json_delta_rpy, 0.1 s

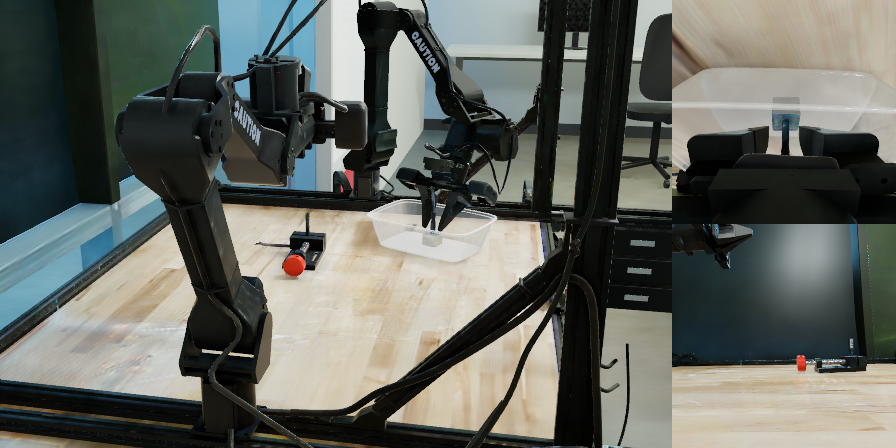R 220 159 40, 49 -25 -84, 42 91 -2, 28. Camera 1664 246 489, -94 -17 -30, -18 98 0

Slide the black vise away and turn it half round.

{"arm": {"position": {"x": 0.5, "y": 0.5, "z": 3.7}, "rotation": {"roll": 0.1, "pitch": -0.2, "yaw": 0.0}, "grip": 0.36}}
